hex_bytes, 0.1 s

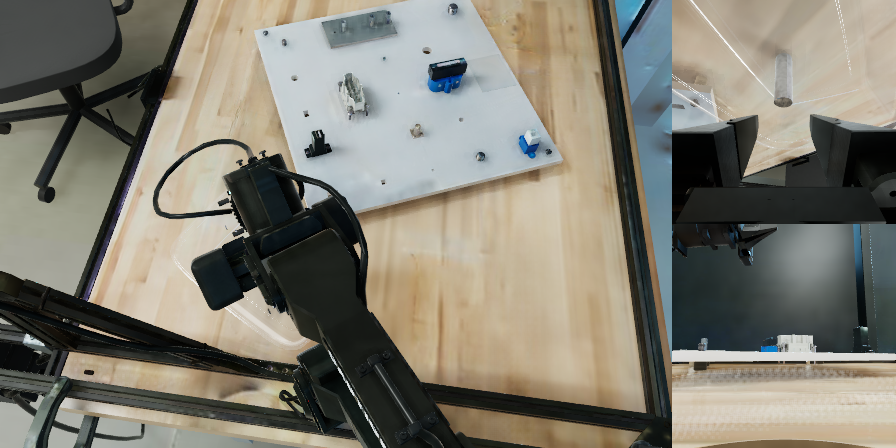R -85 613 301, -27 81 52, -88 0 -47, 40. Camera 692, 0 88 47, 100 0 0

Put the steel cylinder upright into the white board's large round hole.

8227F685C81F7E581081E
